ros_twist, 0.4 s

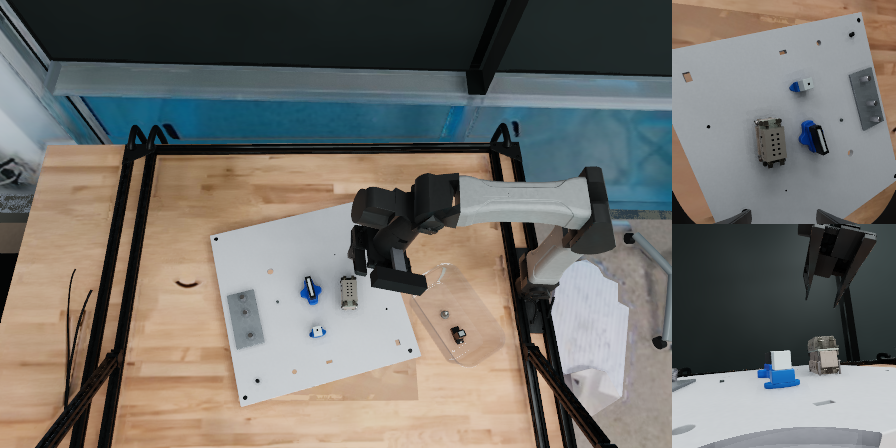R 380 -21 173, 36 27 -89, 93 -7 36, 56. Camera 452 307 1060, -2 -41 -91, -100 1 2

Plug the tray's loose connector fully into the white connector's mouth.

twist: {linear: {x: -0.001, y: -0.001, z: 0.000}, angular: {x: 0.00, y: 0.00, z: 0.00}}
gripper: {position: 0.055}
